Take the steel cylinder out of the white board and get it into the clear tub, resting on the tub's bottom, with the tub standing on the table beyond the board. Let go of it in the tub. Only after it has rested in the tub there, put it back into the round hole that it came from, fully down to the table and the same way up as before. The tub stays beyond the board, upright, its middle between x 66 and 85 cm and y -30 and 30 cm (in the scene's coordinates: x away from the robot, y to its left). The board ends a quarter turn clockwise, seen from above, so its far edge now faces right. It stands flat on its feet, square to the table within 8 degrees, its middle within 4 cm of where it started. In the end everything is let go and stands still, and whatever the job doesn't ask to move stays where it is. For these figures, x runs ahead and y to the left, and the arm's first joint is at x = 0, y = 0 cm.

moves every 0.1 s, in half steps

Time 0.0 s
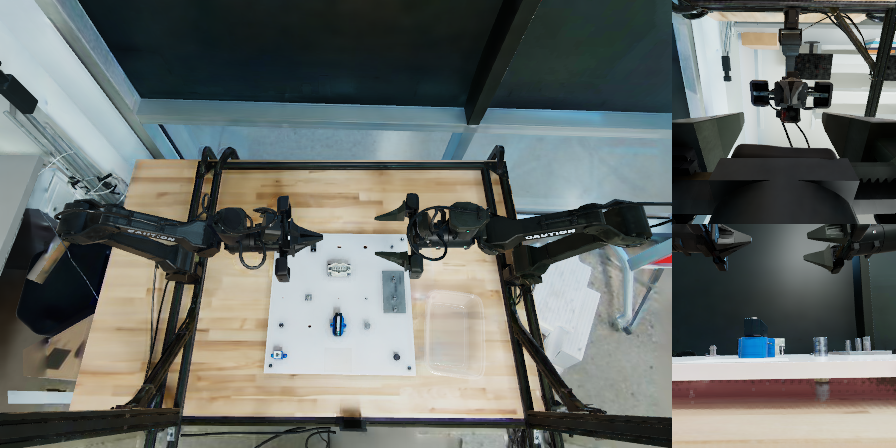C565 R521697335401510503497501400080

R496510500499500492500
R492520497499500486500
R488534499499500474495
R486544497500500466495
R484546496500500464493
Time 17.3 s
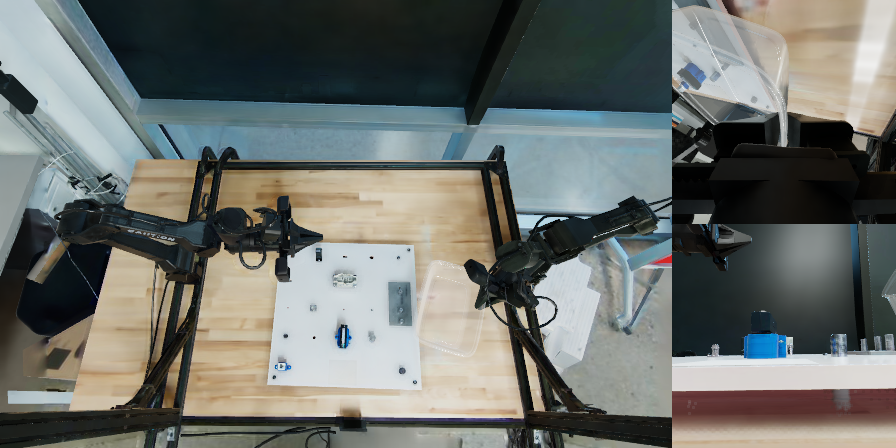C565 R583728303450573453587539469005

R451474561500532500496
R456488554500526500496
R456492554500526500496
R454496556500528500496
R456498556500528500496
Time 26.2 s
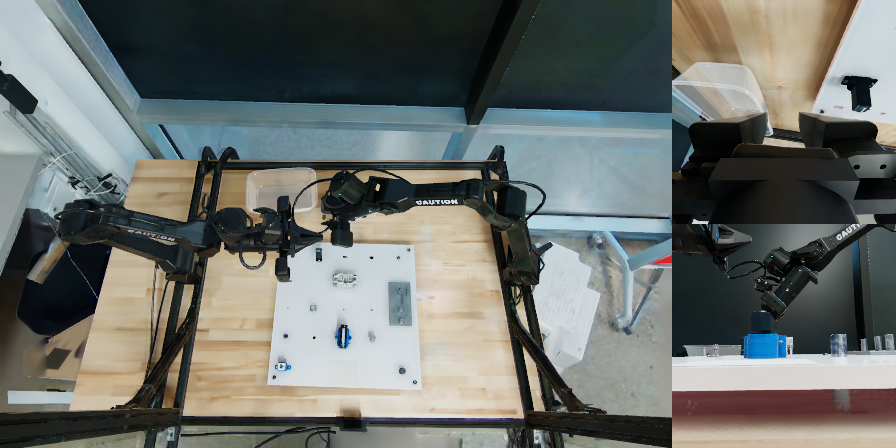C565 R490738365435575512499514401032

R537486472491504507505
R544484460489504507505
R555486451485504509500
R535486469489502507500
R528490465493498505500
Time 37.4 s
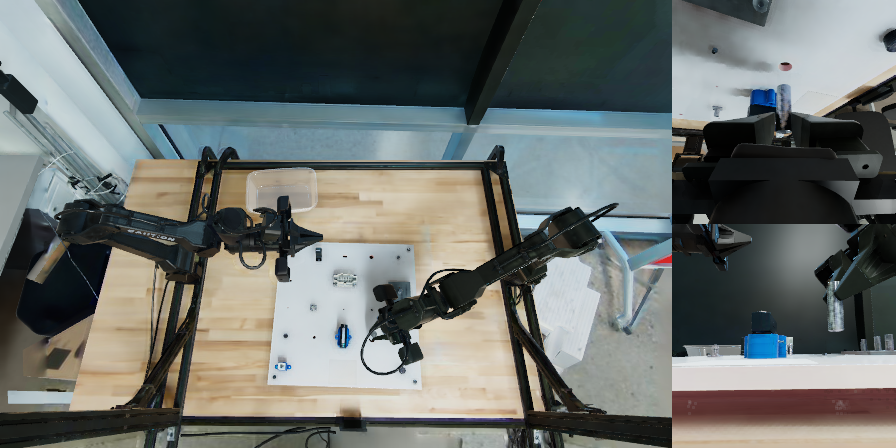C565 R521740287434571476534499406016

R496492500
R498490498
R498490498
R496492498
R496492500
R496490500
R498490498
R496490498
R496492498
R496490500
R498490498
R496492498
R496492500
R496490500
R498490498
R496490498
R496492498
R496490500
R498490498
R496492498
R496492498
R496490500
R497474514
R497458528
R491456549500506504490
R485466563500512504490
R485476571500514504490
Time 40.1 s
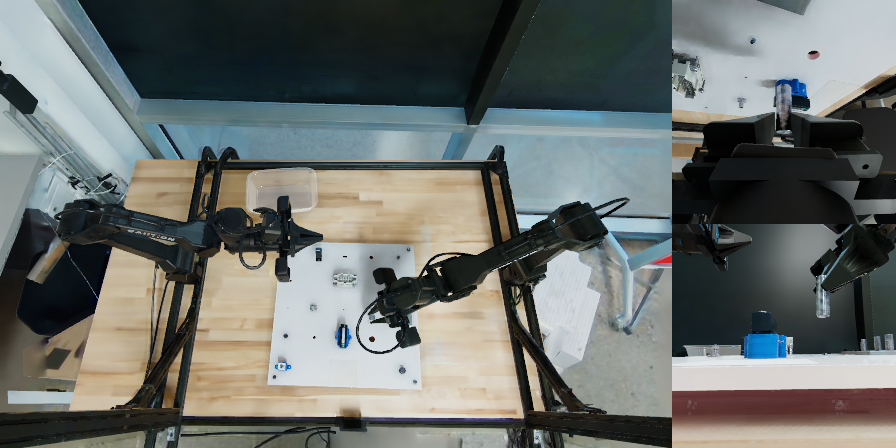C565 R519734298433571480528499404016

R482480573500514504490
R480486572500514502490
R482490573500516502490
R488488543500510504490
R488490541500508502490
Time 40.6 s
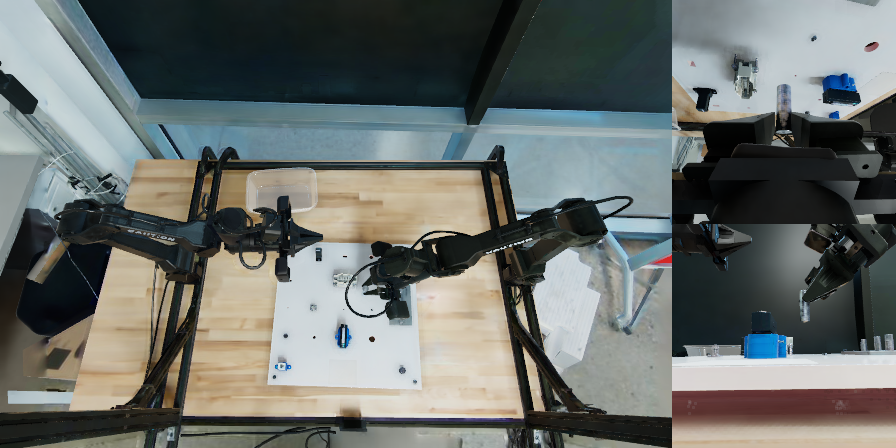C565 R516733313431571488517499401016

R484490557500512502490
R480488574500516504490
R487492545500510504490
R487490545502510502490
R484488557502512502490
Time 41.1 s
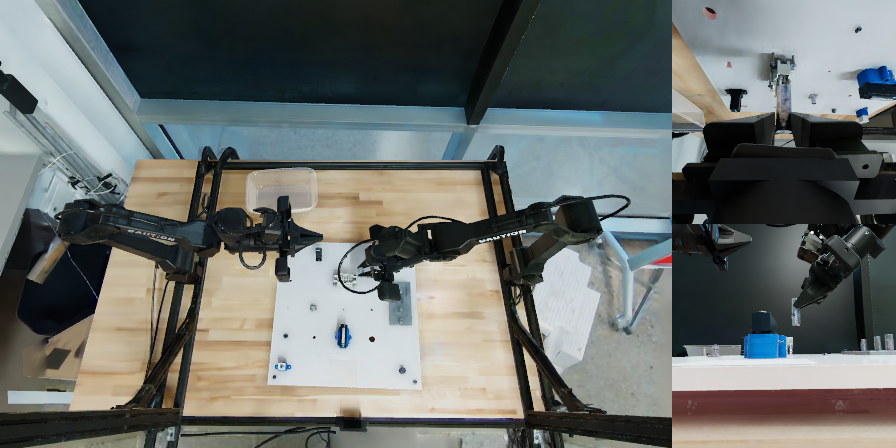C565 R513732327430571495507499400016

R480488574500516502490
R487490545500510502490
R486490543500508502490
R480490556502510504490
R474490574502514504490
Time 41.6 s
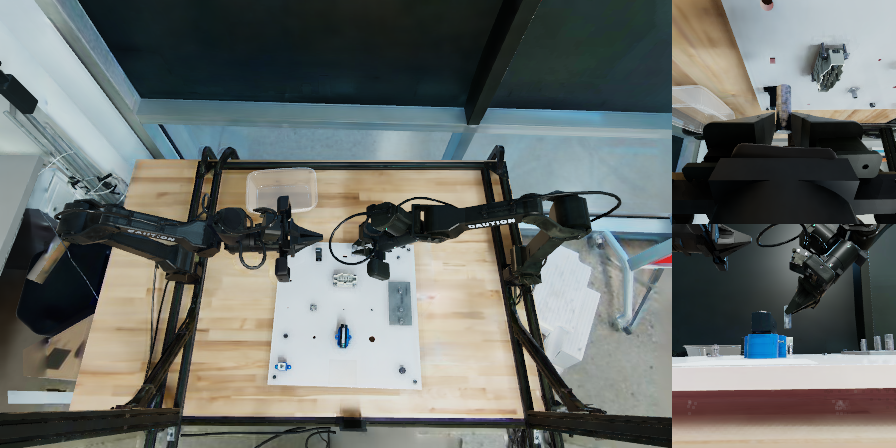C565 R509732342430571502496499400016

R484492543500508502490
R480488542500508502490
R472490553500510502490
R467490571502514504490
R479490544502508504490
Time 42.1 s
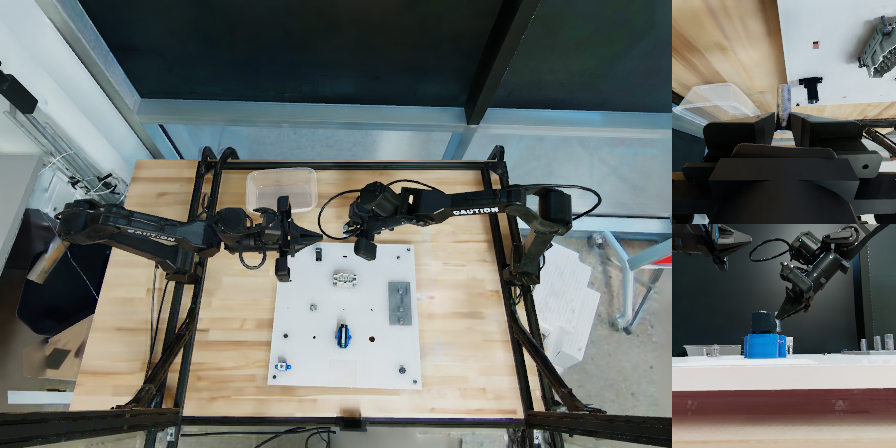C565 R504732355430571508487499401016

R476490540502506502490
R464490553502508502490
R457488564502510504490
R474490540502506502490
R470490537500504502490
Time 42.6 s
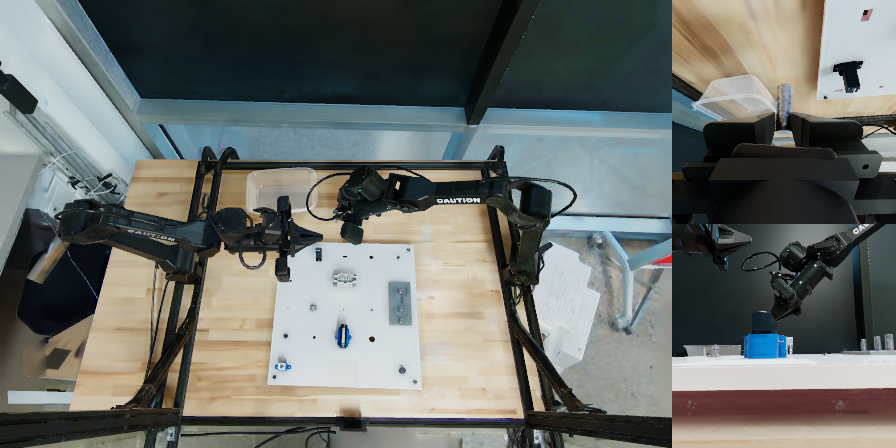C565 R497733366431572513481499402016

R459490546500506502490
R452490559502508502490
R468490537502506502490
R468492535502504502490
R457492546502506502490
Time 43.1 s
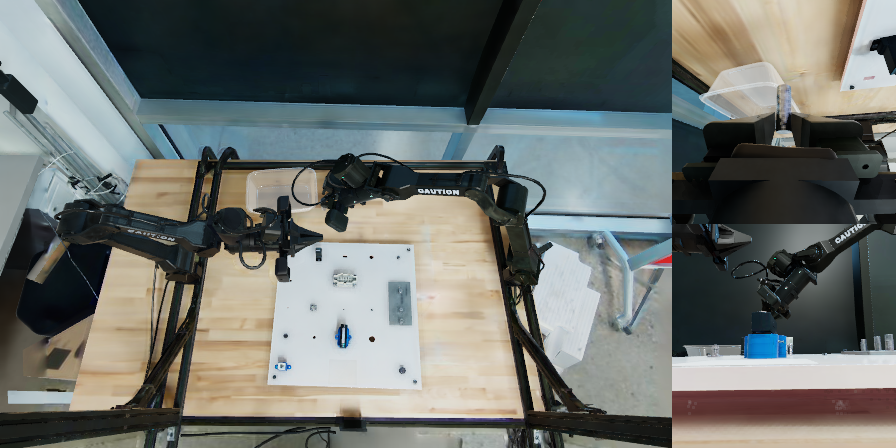C565 R488733377432572516476499403016

R448490557502506504490
R468492535
R466496533502502502490
R454502539500504502490
R447504547500506502490
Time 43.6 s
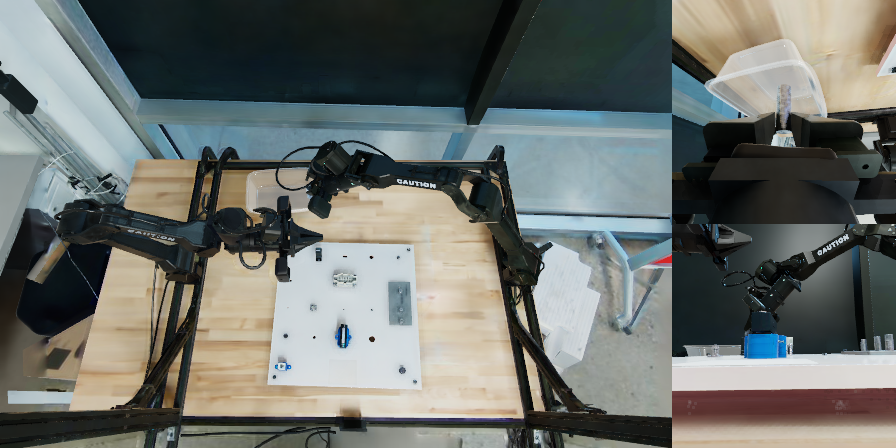C565 R478736388433572519472499404016

R454518535
R460530518
R467534511
R475518507
R481510508
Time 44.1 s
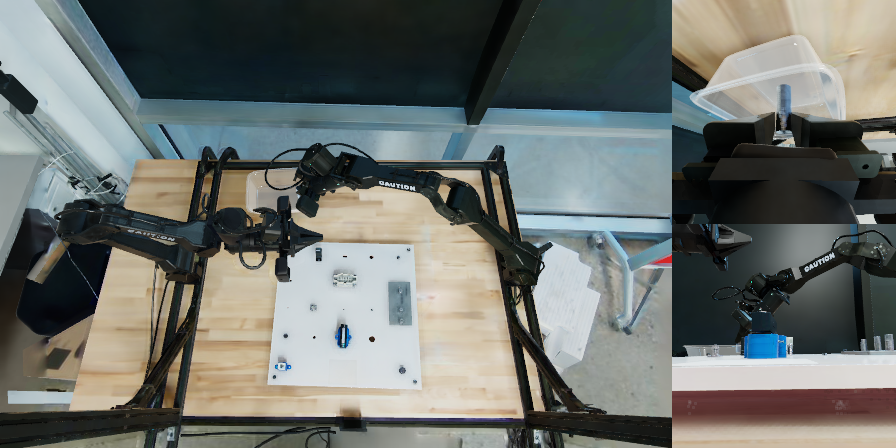C565 R470745392434572519471499404016

R481508506
R483508504
R486506503
R490502503
R490498503
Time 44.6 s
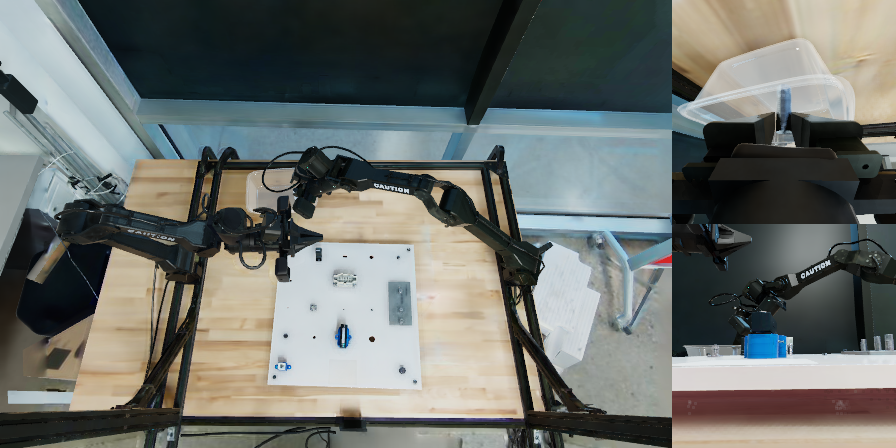C565 R468749393434572519471499404016

R488498503
R490498503
R490498503
R492494503
R494490503
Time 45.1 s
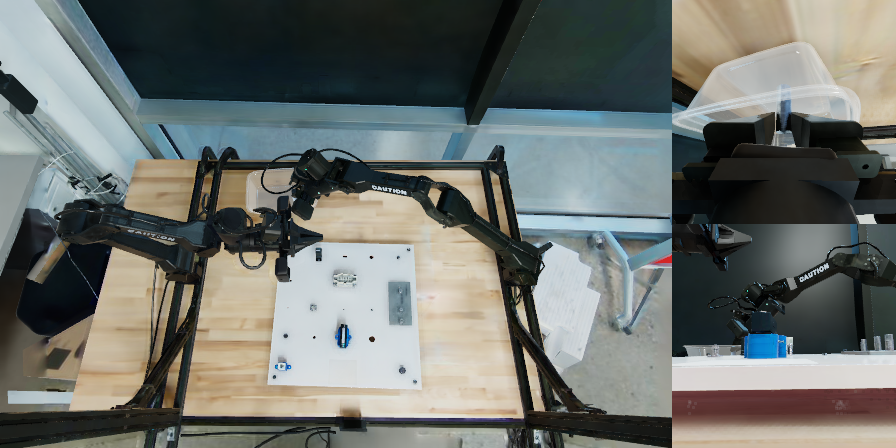C565 R467751393433572519471499404016

R494488501
R494486501
R494488501
R496490500
R498492502
R496496500
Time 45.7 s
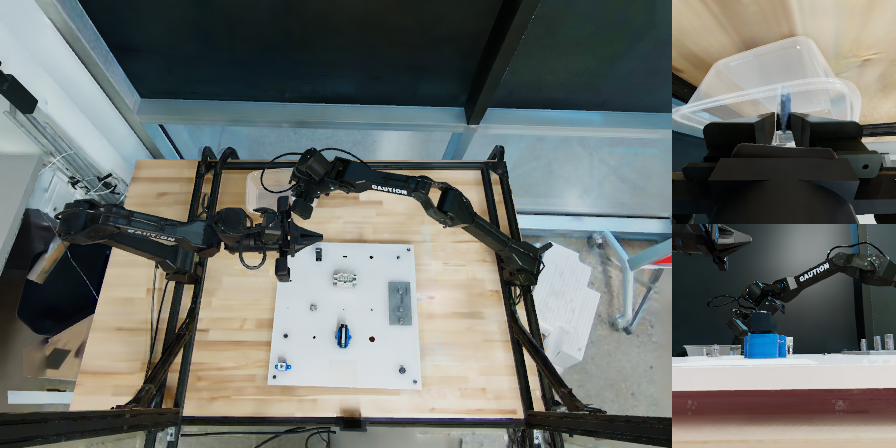C565 R466750393432571519471499404016

hold
R498496500
hold
hold
hold
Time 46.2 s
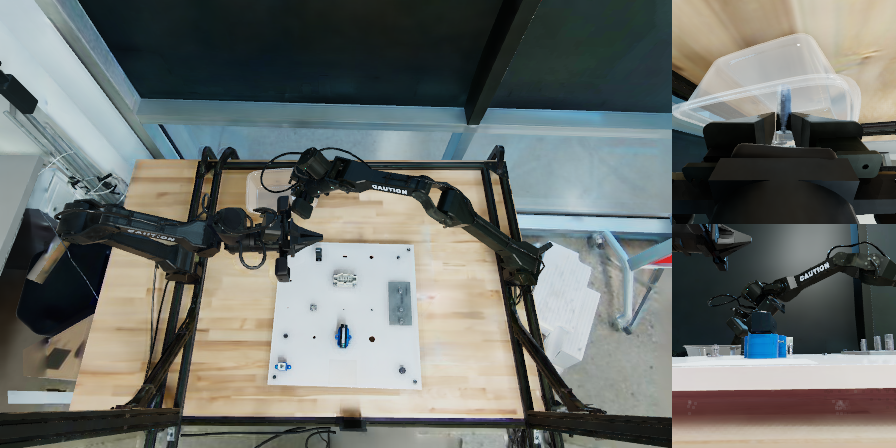C565 R466750393432571520471499404016

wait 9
R500504500
R500504500
R500508500
R498512498
R500514500
R500512500
R500512500
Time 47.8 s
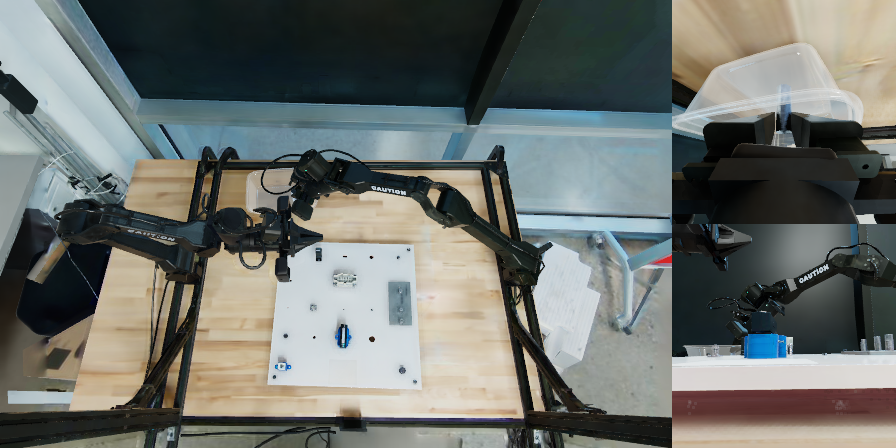C565 R466752393433571519471499404016

R500516498
R500514498
R500514498
R502510500
R500500500
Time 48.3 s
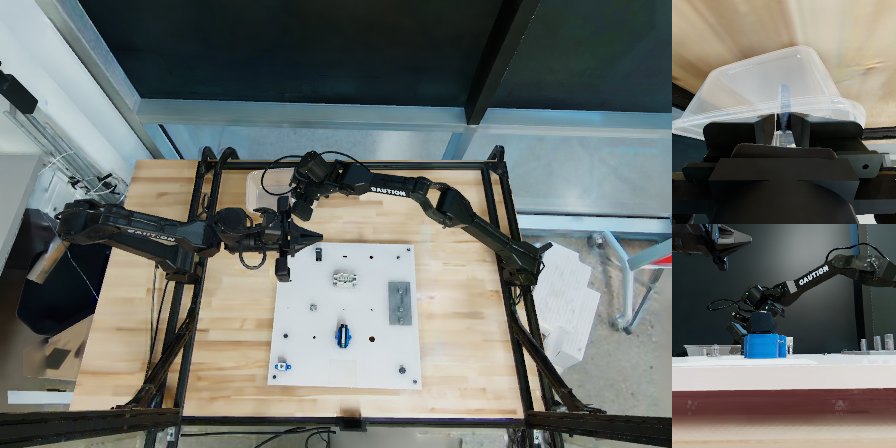C565 R466753393432570520471499404016

hold
hold
R500504500
R500504500
hold
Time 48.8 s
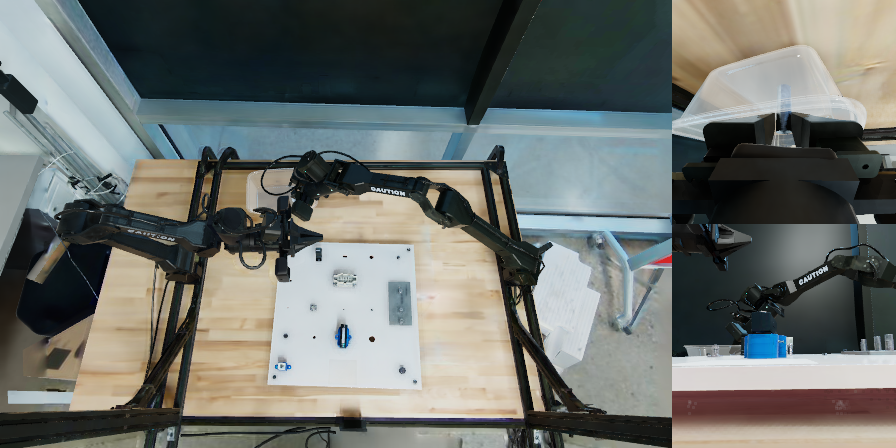C565 R466753393432571520471499404016

R500504498
R500504498500500502514
R500502500500500502506
R502506500
hold
hold
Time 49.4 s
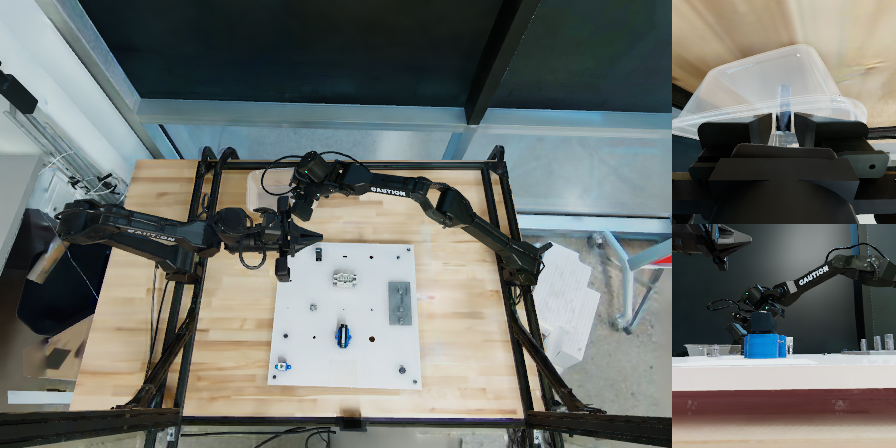C565 R466753393432570520471499404022

hold
hold
R500494498500500498510
R500488498500500498510
R500488500500500500506
R500494502
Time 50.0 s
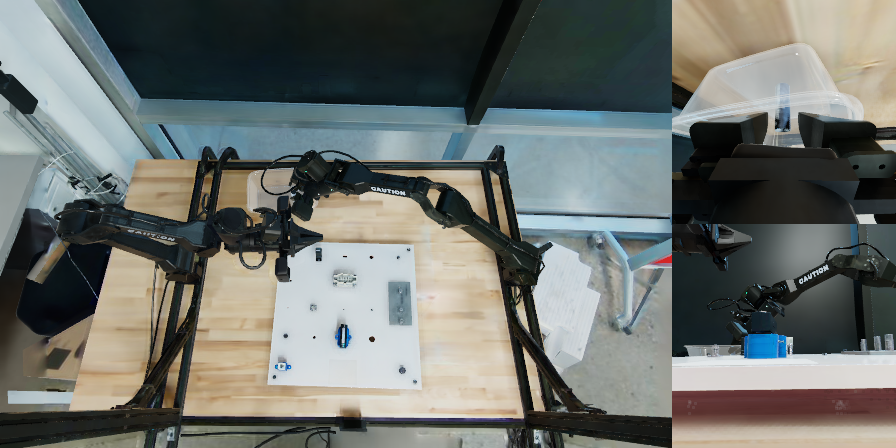C565 R466753393433571519471499404031

hold
R500496502
R498496500
hold
R500496502
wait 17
R500506500500500500492
R500516498500500500492
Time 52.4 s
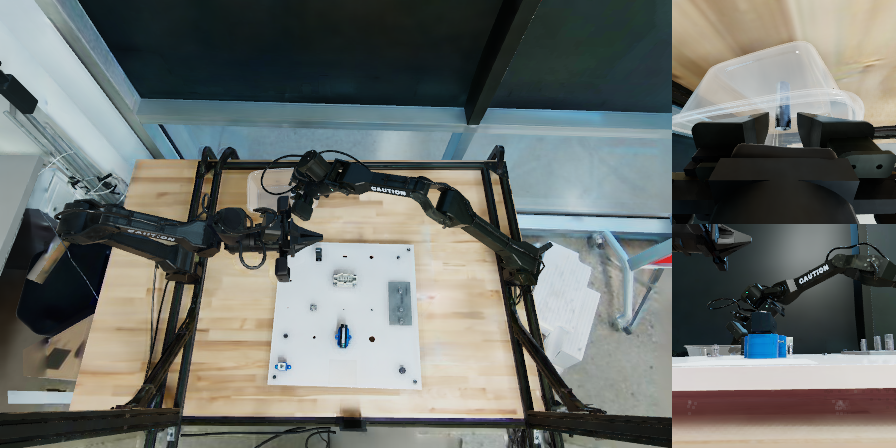C565 R466753393432571520471499404026

R500514500500500500472
R500508500500500500477
R500504500500500498486
R502506500500500498486
R500504500500500500486
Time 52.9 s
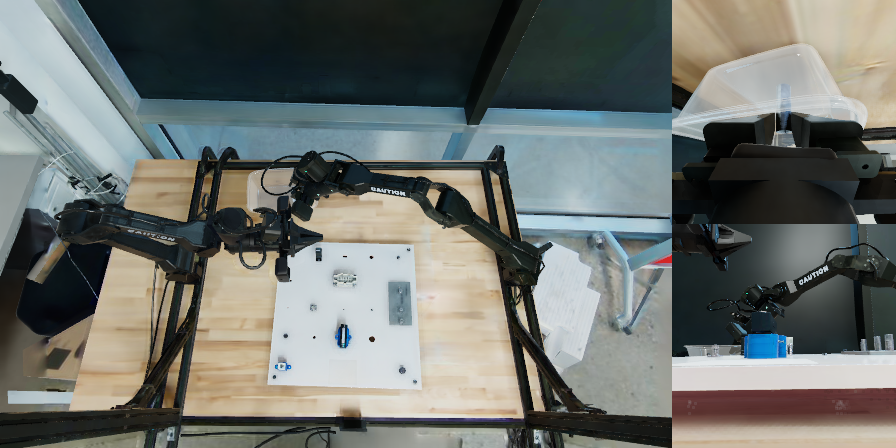C565 R466753393432570520471499404016

R506486497
R511466495
R521448494
R525436493
R531436491
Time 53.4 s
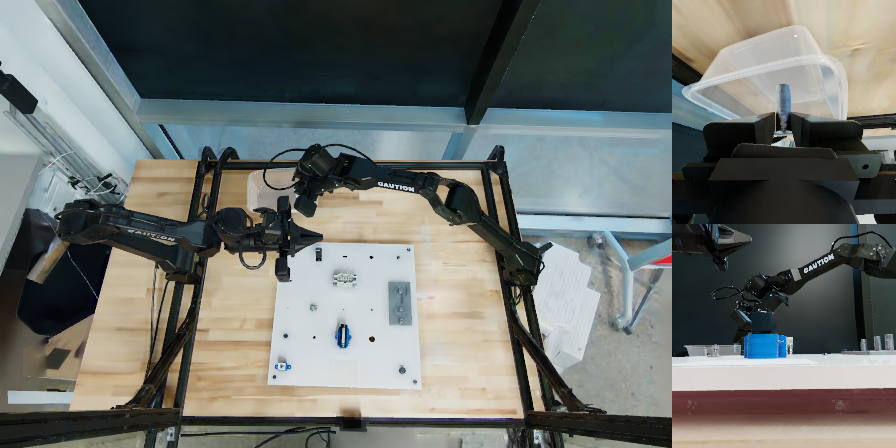C565 R469744392432571520471499404016

R531434491
R519458494
R506486499
hold
R500504500
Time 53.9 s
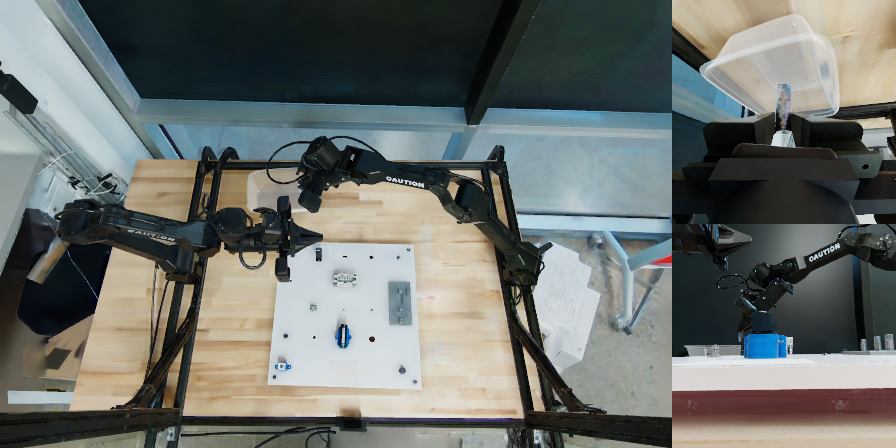C565 R473736391432571520471499404016

hold
hold
R518500484500498500490
R534500467500496500490
R545504452500494500490
R550502447500494500490
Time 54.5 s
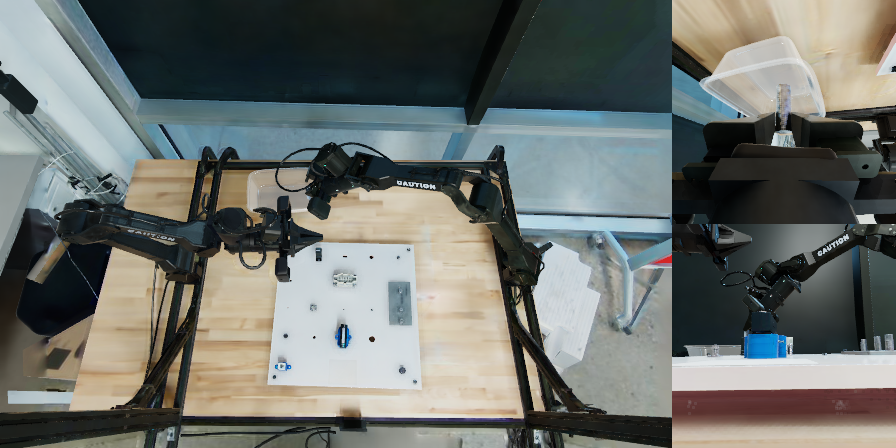C565 R480735385432571518473499404016

R554500447500494500490
R534500465
R534500465500496500490
R543500454500494500490
R552502447500494500490
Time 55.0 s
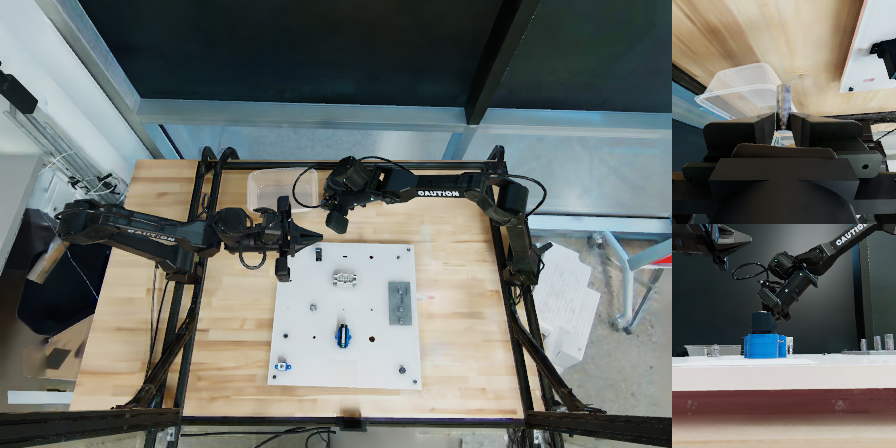C565 R490735373431571515478499402016

R532500463
R532500463500494500490
R539500452498492500490
R546502440498492500490
R528502461
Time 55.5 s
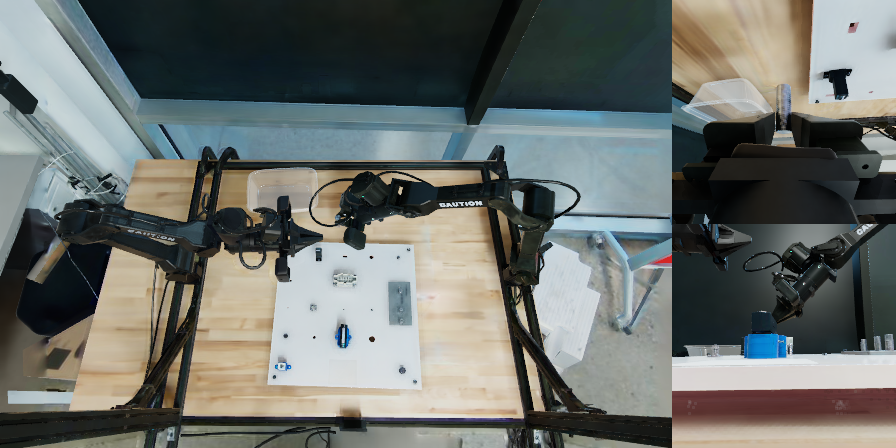C565 R500734362430570510484499401016

R524502458498492500490
R530502447496490500490
R537502433496488500490
R523500454498492500490
R521502456496492500490
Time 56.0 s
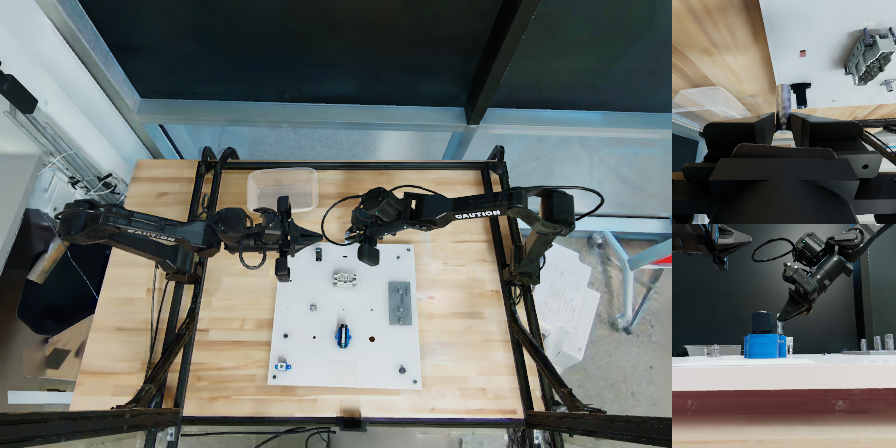C565 R506734350429571504491496400016

R522502442494490499490
R527502428494486499490
R517502453496490500490
R515502455494490499490
R514502439492488499490
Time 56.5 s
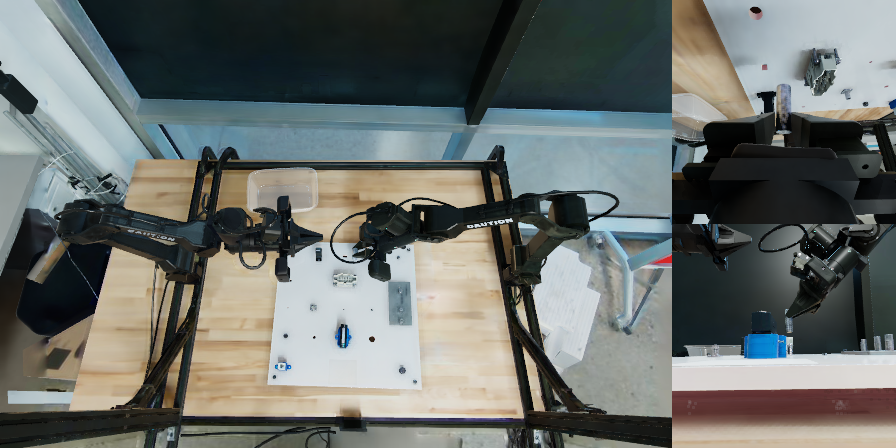C565 R511734336430571494500492400016

R518502423492484499490
R513502451494490499490
R513502453494490499490
R514504439492488499490
R518504425492484499490
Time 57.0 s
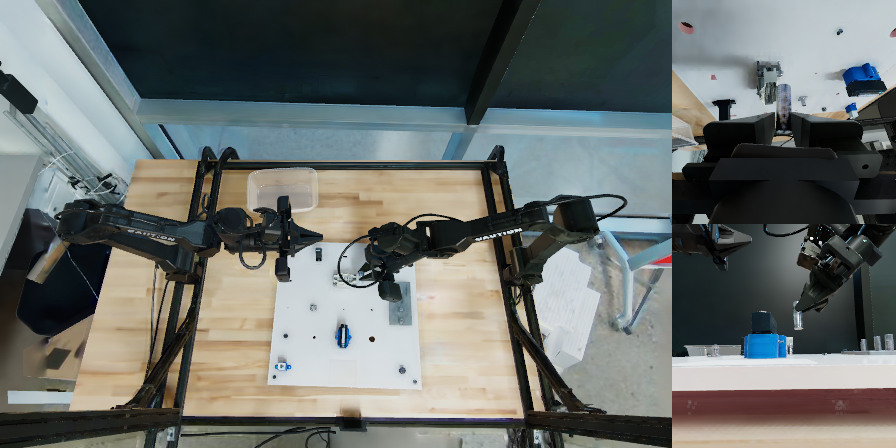C565 R514735321432570481512485402016

R511504451496490500490
R511502453494490499490
R514502441492486499490
R518504427492484499490
R511502451494490499490
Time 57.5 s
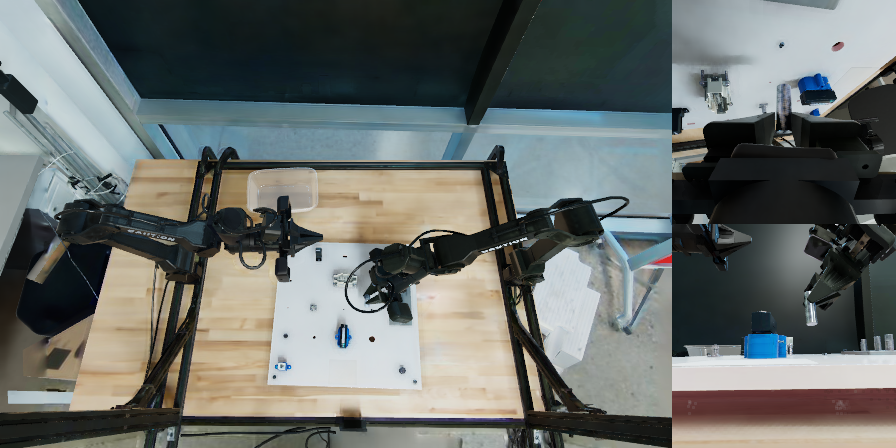C565 R518735306434569470522480405016

R509504451494490499490
R512508443494488499490
R515512435494486499490
R511508455494492499490
R505518472
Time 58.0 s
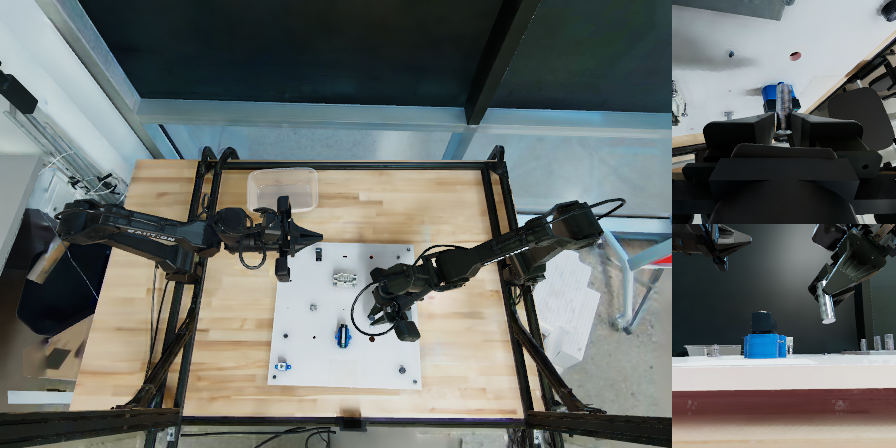C565 R520737294437568462530475408016

R502524480498498500490
R502526484
R503522488
R501518490
R501514492
